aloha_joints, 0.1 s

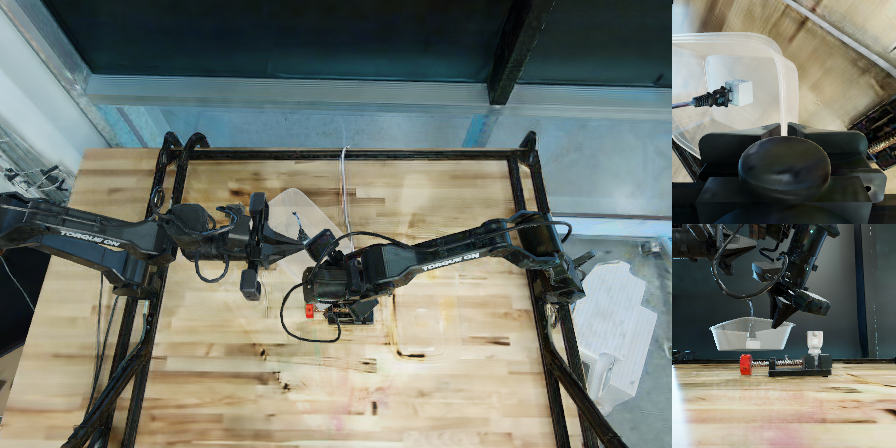R joints 9 121 99 -46 29 -39, 491 -13 105, 38 -43 -82, -55 61 -57, 5. Camera 458 309 999, 2 -43 -90, -100 -2 -2
[0.149, 2.117, 1.721, -0.809, 0.507, -0.679, 0.07]

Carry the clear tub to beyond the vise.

[0.158, 2.167, 1.788, -0.804, 0.490, -0.729, 0.00]
